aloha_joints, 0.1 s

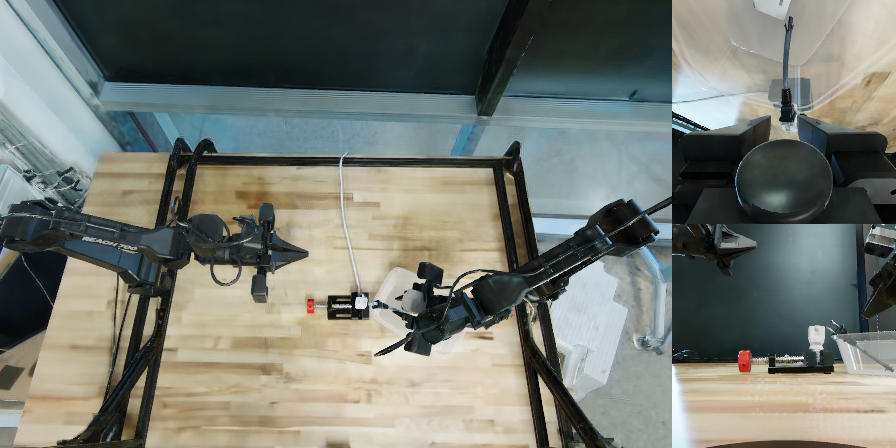R joints 25 83 45 -21 29 26, 335 65 98, 62 -24 -74, 21 97 -14, 25. Camera 472 295 1025, 1 -42 -91, -100 -2 0
[0.443, 1.444, 0.790, -0.366, 0.514, 0.456, 0.31]

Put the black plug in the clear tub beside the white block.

[0.457, 1.465, 0.789, -0.370, 0.539, 0.479, 0.32]
